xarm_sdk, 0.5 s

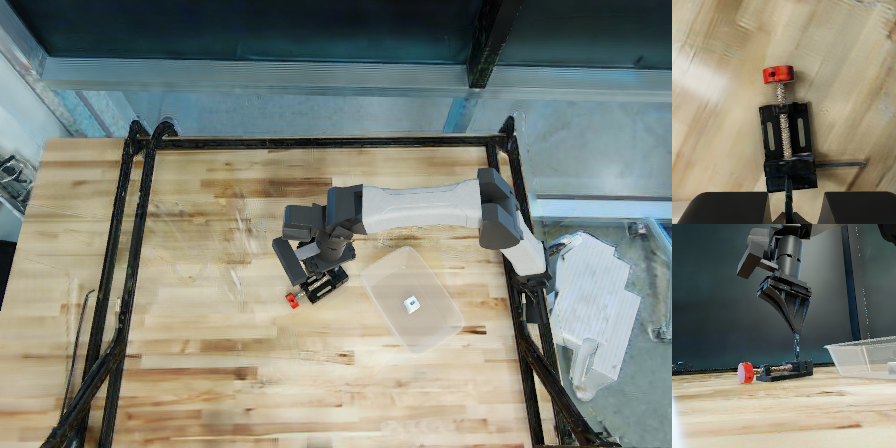R 421 -20 102, 18 11 -98, 46 -89 -2, 5. Camera 441 317 1080, -1 -39 -92, -100 1 1
arm.set_servo_cartesian([420.7, -19.7, 101.9, -179.0, -12.0, 27.4])
arm.set_gripper_position(61)

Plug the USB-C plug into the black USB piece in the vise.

arm.set_servo_cartesian([419.4, -20.3, 87.2, -178.2, -9.8, 27.3])
arm.set_gripper_position(0)
